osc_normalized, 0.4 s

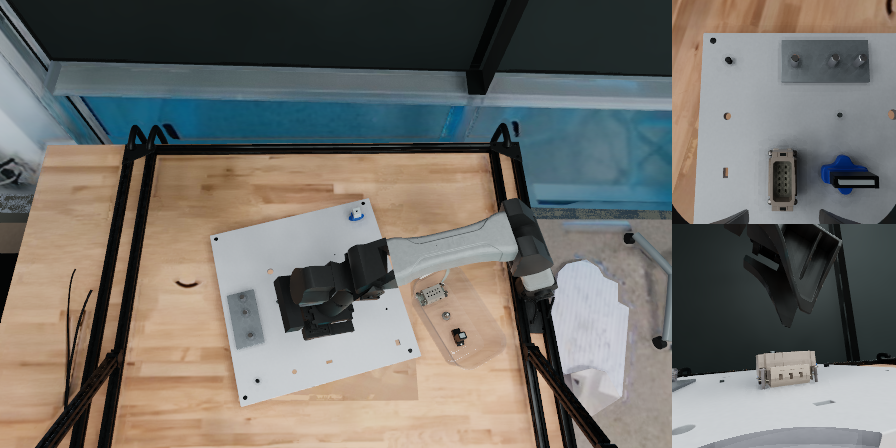R 448 81 114, 41 11 -91, 26 -97 0, 60. Camera 452 307 1060, -2 -41 -91, -100 1 2

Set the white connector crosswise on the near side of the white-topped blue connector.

[0.108, 0.042, -0.155, -0.015, 0.043, -0.029, -0.61]
